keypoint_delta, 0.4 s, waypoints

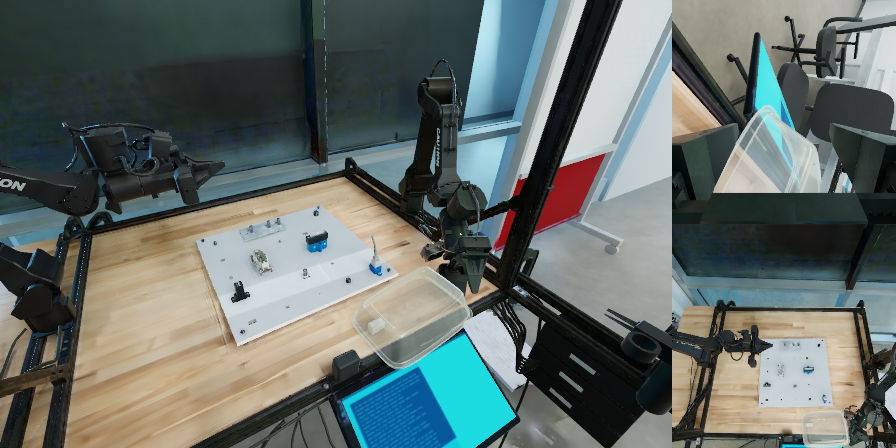R 268 480 491, -1 49 -87, -1 -87 -49, 79. Camera 536, 0 53 85, 100 0 0

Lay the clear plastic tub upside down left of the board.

R499470520501504502503496498
